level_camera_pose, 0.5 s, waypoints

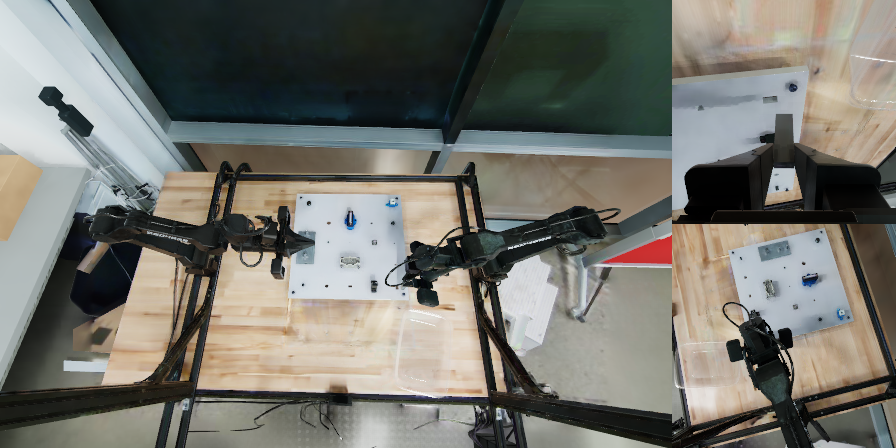R 194 911 234, -54 83 -13, -2 -17 -99, 16. Camera 1015, -2 91 42, 100 2 0
R548728308446583487498483401016

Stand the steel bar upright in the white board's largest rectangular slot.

R547731309446583486499483401000
